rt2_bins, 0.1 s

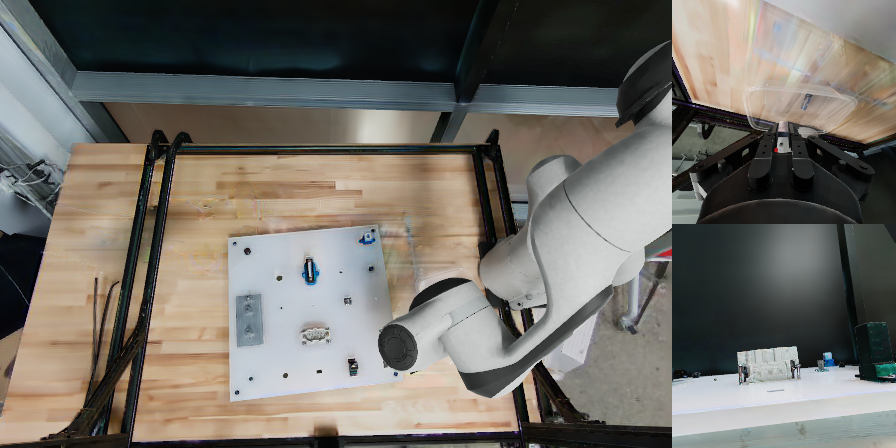R 180 150 120, -55 -24 -80, 40 -92 0, 16. Camera 476 314 1041, -4 -40 -91, -100 2 4

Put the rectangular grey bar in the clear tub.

0 125 127 118 128 128 128 255
